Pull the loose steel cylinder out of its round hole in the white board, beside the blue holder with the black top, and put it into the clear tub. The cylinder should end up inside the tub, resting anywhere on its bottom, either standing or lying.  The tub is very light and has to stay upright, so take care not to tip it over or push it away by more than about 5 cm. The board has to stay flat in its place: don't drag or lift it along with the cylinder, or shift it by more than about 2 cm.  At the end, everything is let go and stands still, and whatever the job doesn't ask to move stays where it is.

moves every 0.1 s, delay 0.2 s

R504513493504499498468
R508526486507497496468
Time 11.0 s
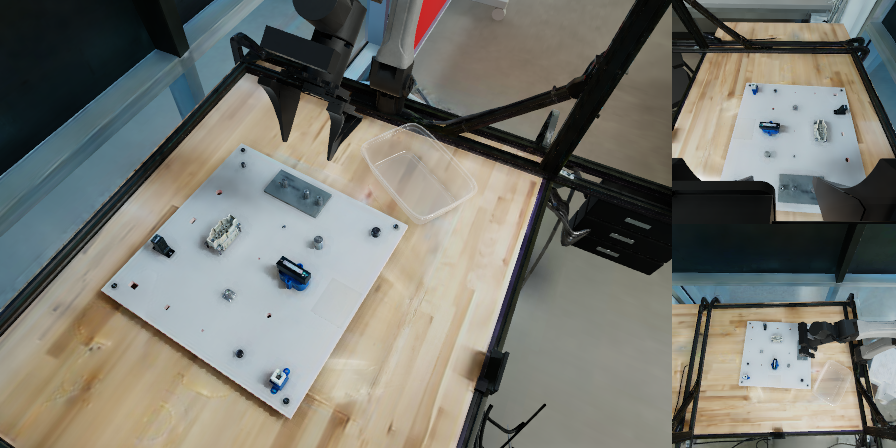C557 R487627362463568436412498548075

R507526487507497496481
R508537485510497494500
R508542485511498494500
R510548483512497493500
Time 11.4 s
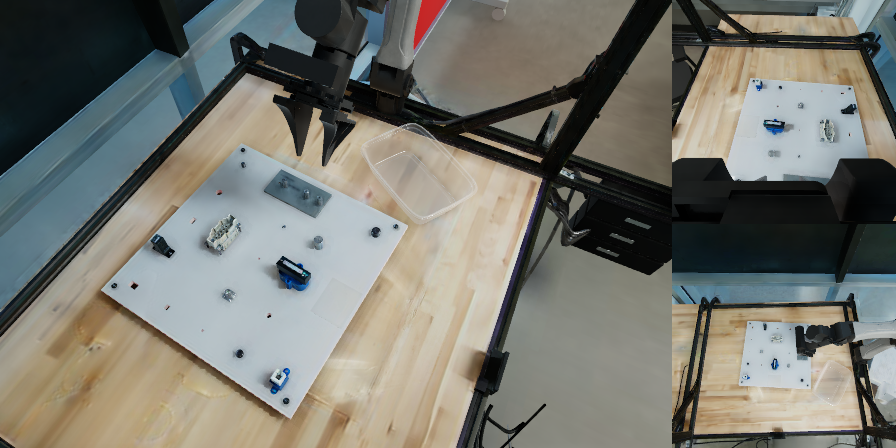C557 R489631359467571438411498545043

R510552484513497493500
R508550488513497493500
R508545491512498494500
R508540493510498494500
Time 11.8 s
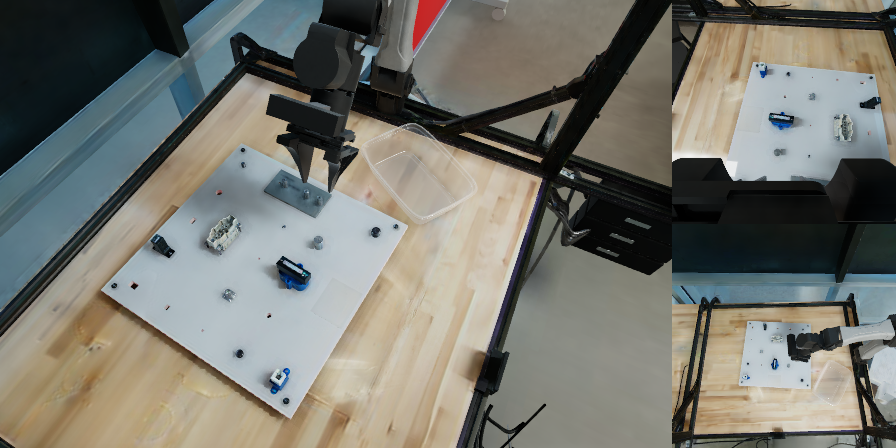C557 R491643354473579445409498542042

R507531495508498495500
R505527496507499496500
R504525496506499496500
R505525496506498496500
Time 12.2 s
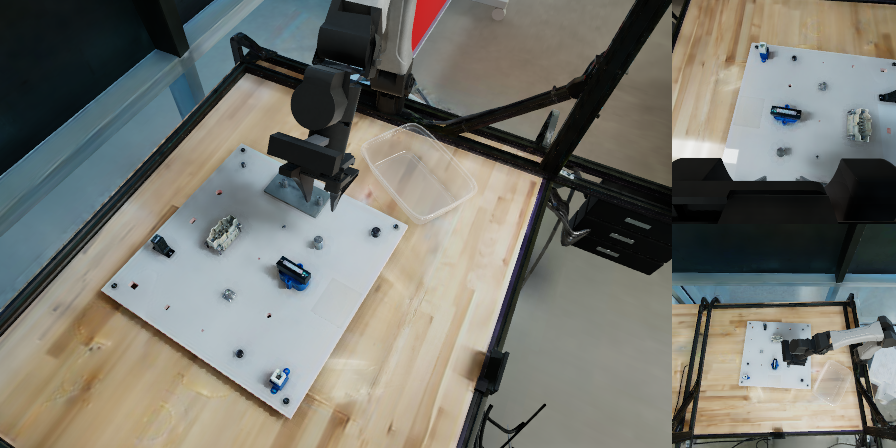C557 R492650353476583450409498541042

R505523496505498496500
R505522496505498496500
R505521496505498496500
R506521496505497496500
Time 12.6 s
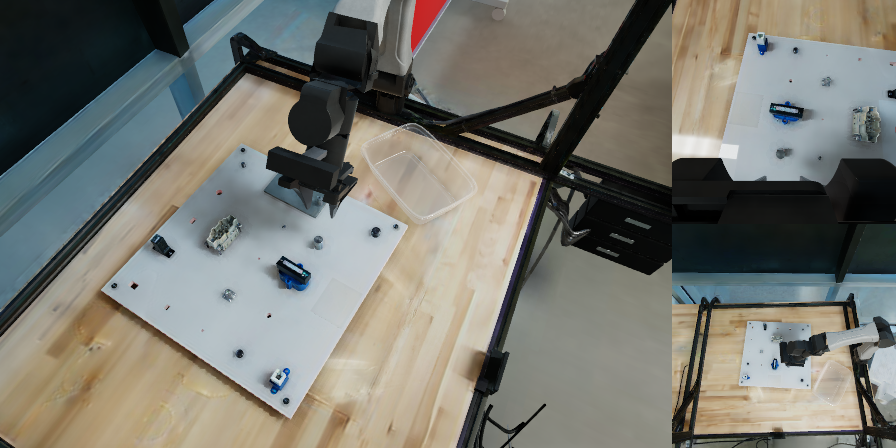C557 R492654352477585453409498541042

R506519496505497496500
R506515496504497496500
R506513497503498497500
R507512498503498497500
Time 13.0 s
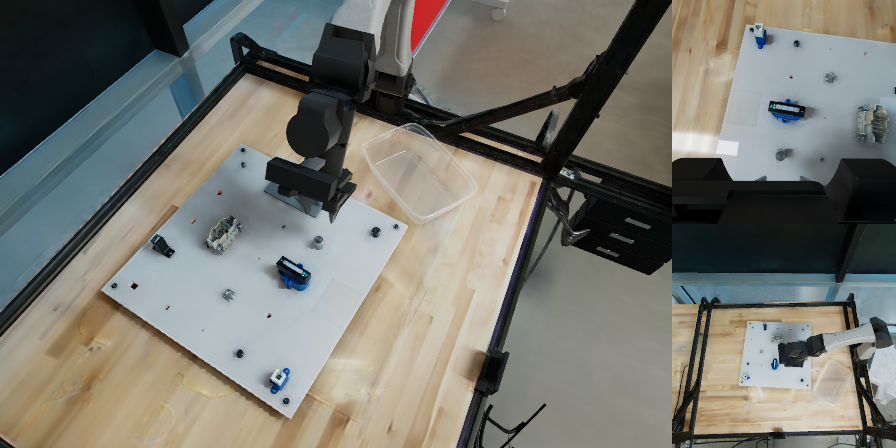C557 R491657352478587455409498541042

R507512499503497497500
R507512499503497497500
R507512499503498497500
R506511499503498497500
R505508499502498498500
R503503500
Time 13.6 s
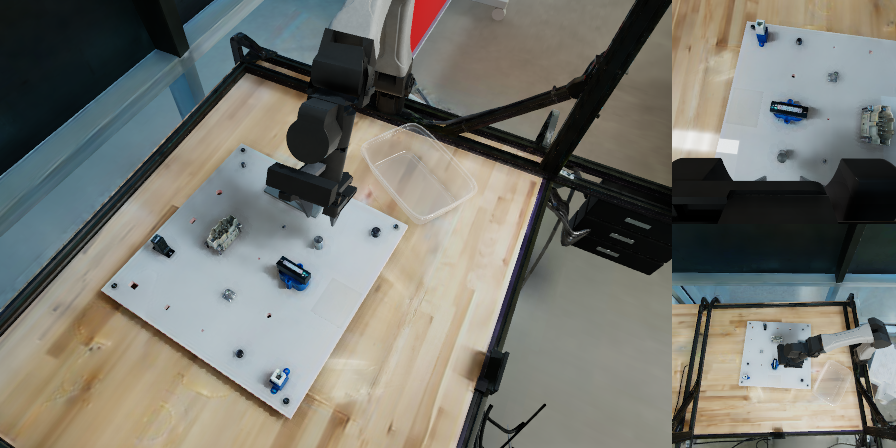C557 R493659351480588456408499539042

hold
hold
hold
hold
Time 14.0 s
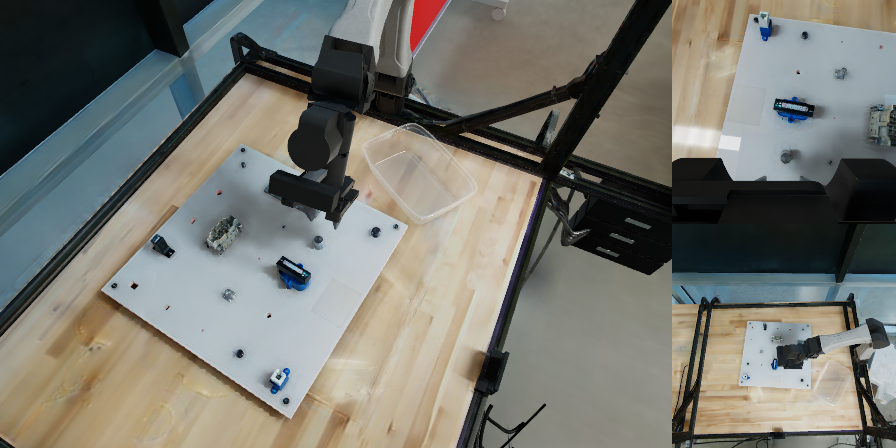C557 R493660351481588457408500539042

R497507497
R494514493
R494515492
R494516492
R494514493
R493512493
R494512494
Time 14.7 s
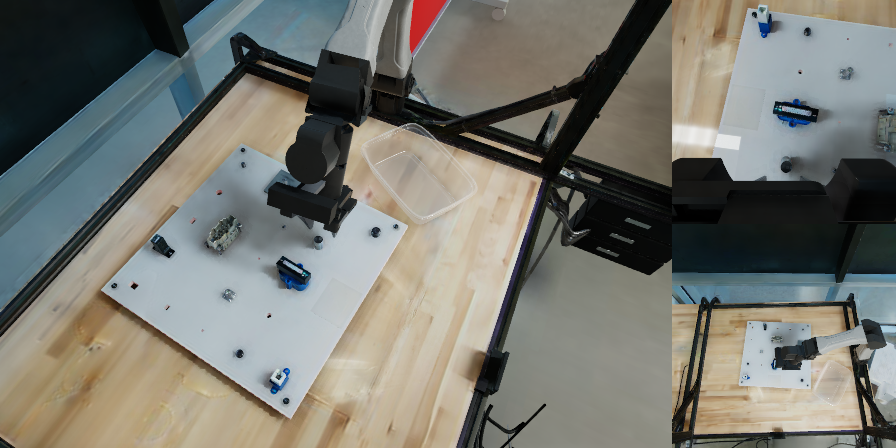C557 R492664349482588457408499538042

R495511496
R495510497
R495510497
R495512497
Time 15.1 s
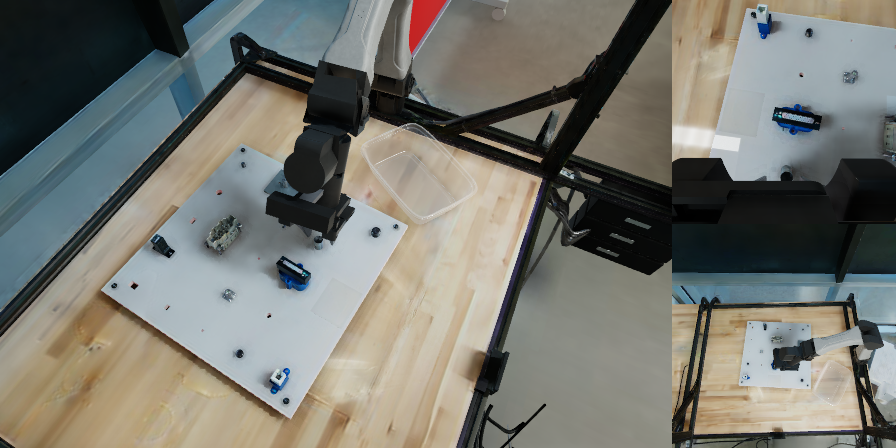C557 R492666347482588456407499538042

R495512498
R495509499
R496506501
R496505502
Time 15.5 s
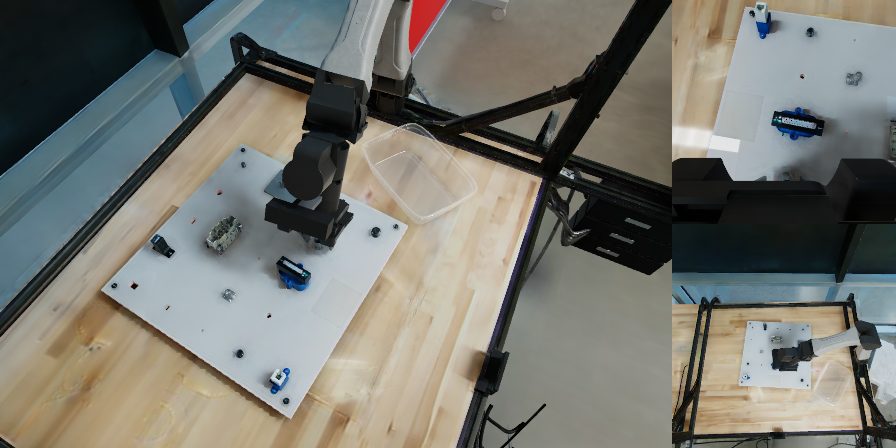C557 R491669345482588456407499538042

R497505502
R497505502
R498505503
R499505503
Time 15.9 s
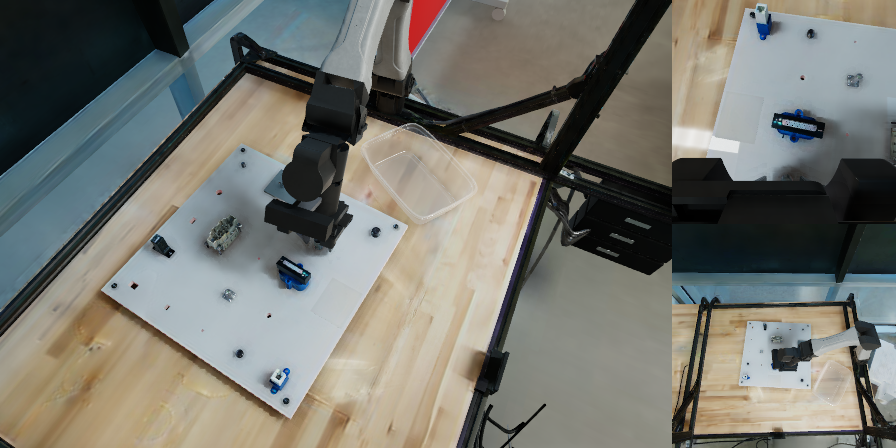C557 R491669345481588456407499538042

R500504503
R500504503
R500503503
R500502503
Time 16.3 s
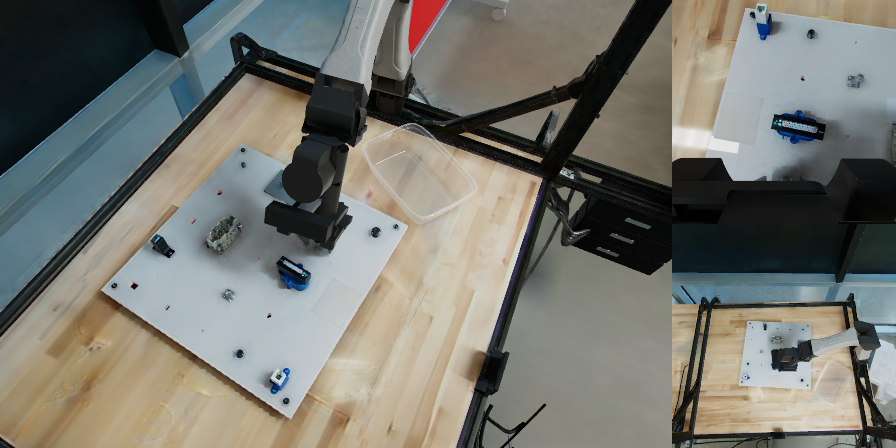C557 R491669345481588456407499537042

R500501502
hold
hold
hold
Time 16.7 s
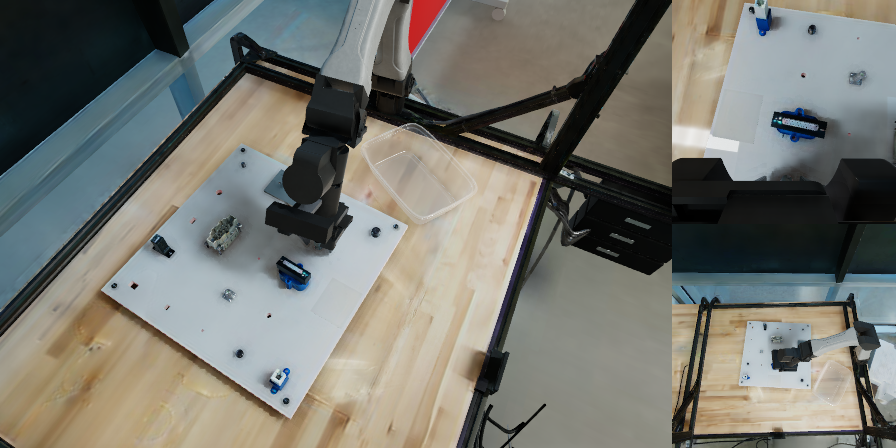C557 R491670345482588457407499537042

hold
R499499501500501500460
R499499500500501500460
R499499500500501500472
R503500499500500499487
R503500499500500499487
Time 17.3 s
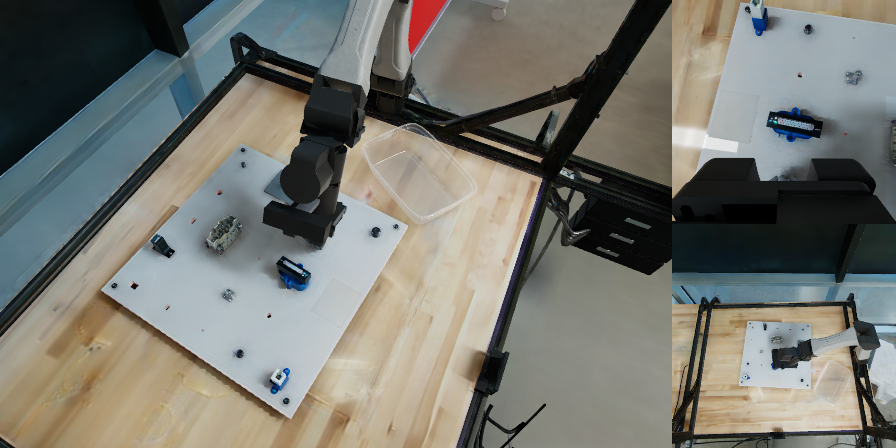C557 R490670346481588457407499538014

R502499500500500499487
R501495500
R501492500
R501486500
R501480500
R501473500
R501468500
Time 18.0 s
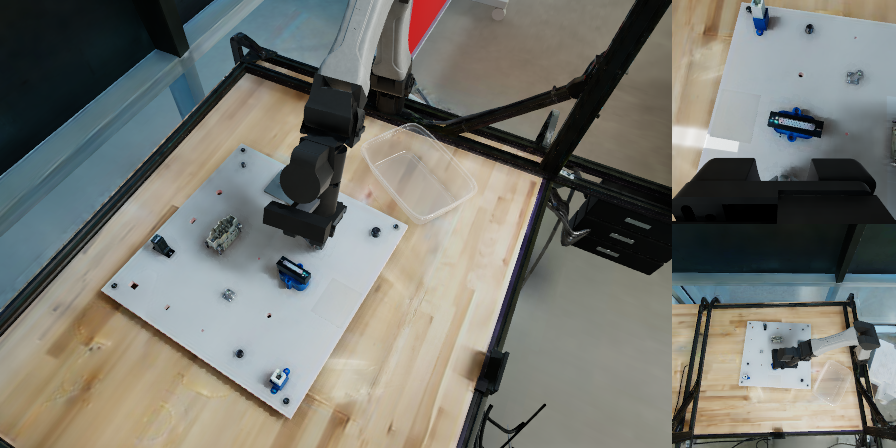C557 R490669346482588457407499538013

R501462500
R501457500
R501453501
R501451501
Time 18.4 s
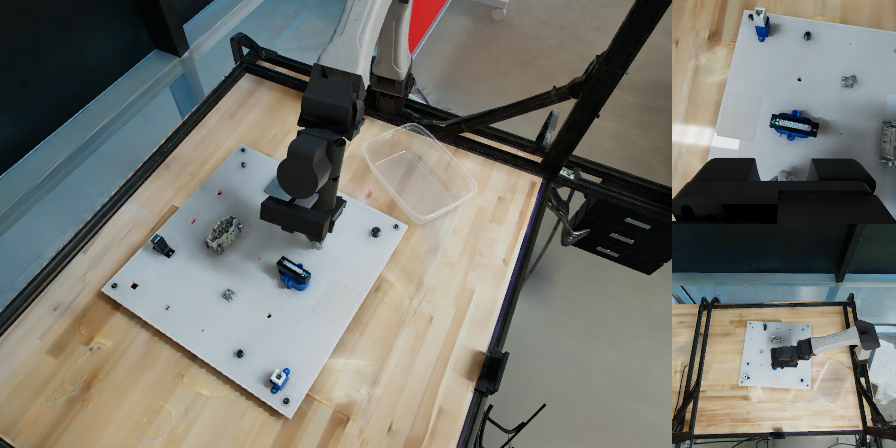C557 R490664345482589459407499538013

R501459502
R502468503497500501490
R502477505
R502479504497500501490
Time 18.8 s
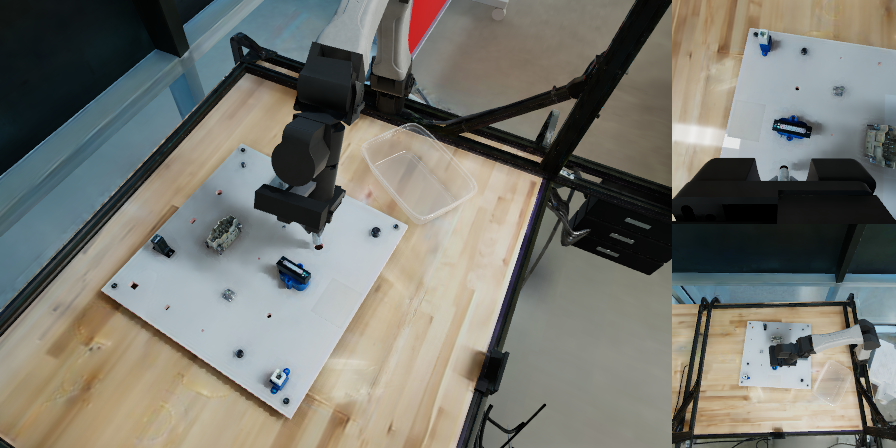C557 R490656345483589459407499538013

R501479502496500501490
R501478501496500501490
R500480499496500501490
R500485498497500501490
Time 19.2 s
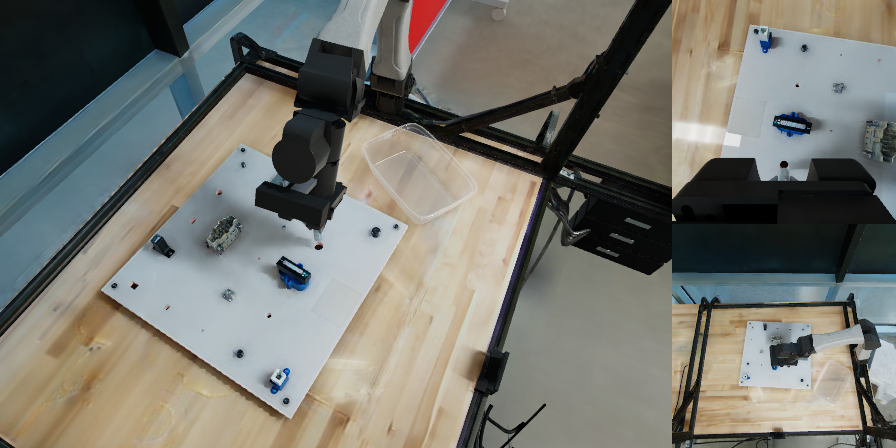C557 R491655346483590459407500538013

R499493498
hold
R500502500
R500502499
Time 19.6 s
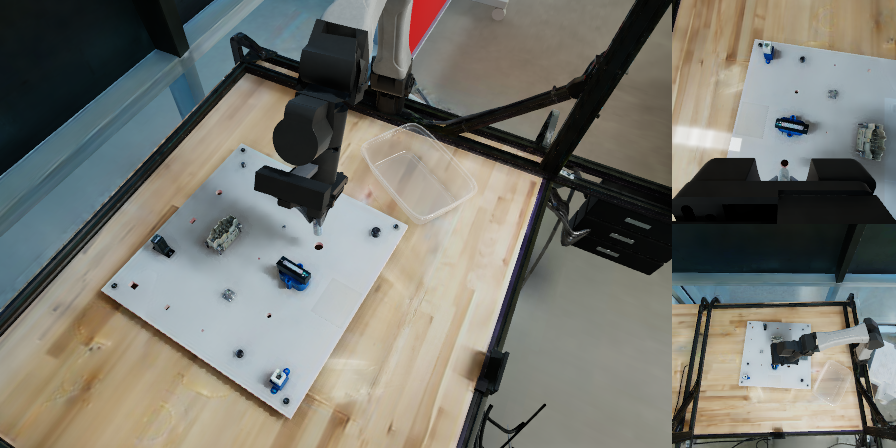C557 R491651346482588456407500538013

hold
R499502499
R500502499
R500502499
R500502499
R499502499
R499502499
R500502499
R500502499
R500502499
R499502500
R499502500
R499502500
R511497508500496500490
R522491517500492500490
R522491519500492500490
R530488526500489501490
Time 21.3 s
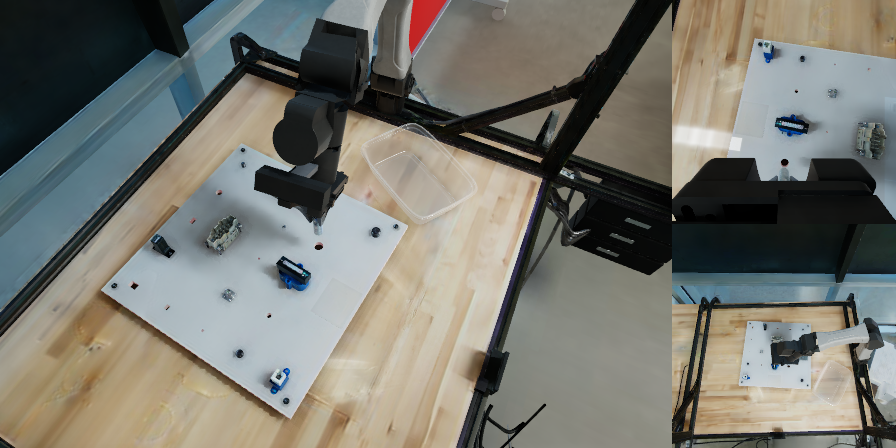C557 R491651346483588457407500537013

R534487530500487501490
R539490536501485501490
R531493530502488500490
R530496530502488500490
